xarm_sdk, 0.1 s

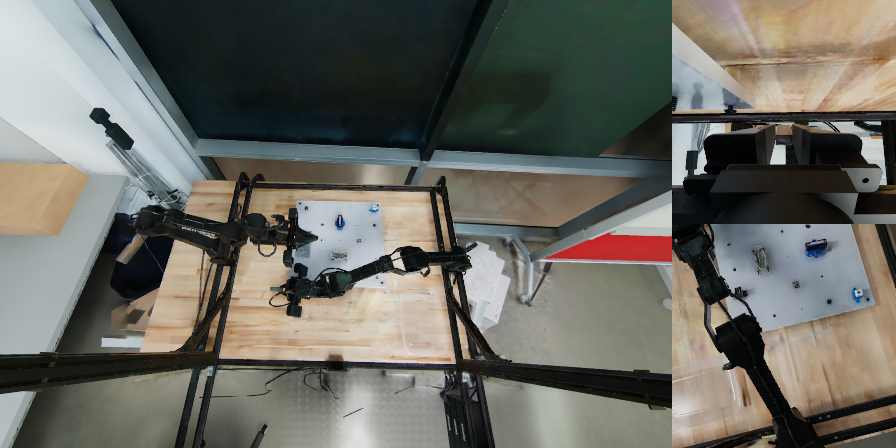R 672 130 51, 88 -6 -48, 7 100 0, 16. Camera 475 318 1029, 0 -43 -90, -100 -3 1
arm.set_servo_cartesian([672.0, 129.7, 51.0, 179.5, 61.5, 175.6])
arm.set_gripper_position(169)

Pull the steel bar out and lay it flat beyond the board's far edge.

arm.set_servo_cartesian([688.2, 120.0, 46.0, 179.6, 61.8, 175.8])
arm.set_gripper_position(0)
